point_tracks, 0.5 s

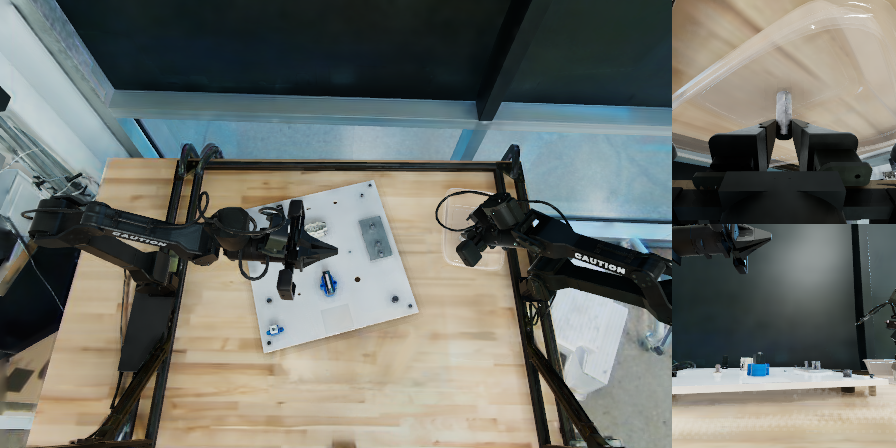R 340 24 1092, -39 -2 92, -71 64 -29, 16. Camera 1043, 0 -43 -91
0: (502.0, 235.1, 0.982)
1: (471.3, 228.8, 1.097)
2: (462.8, 237.6, 1.087)

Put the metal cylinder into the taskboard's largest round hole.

0: (505.5, 230.7, 0.961)
1: (471.9, 227.1, 1.074)
2: (467.1, 232.1, 1.068)
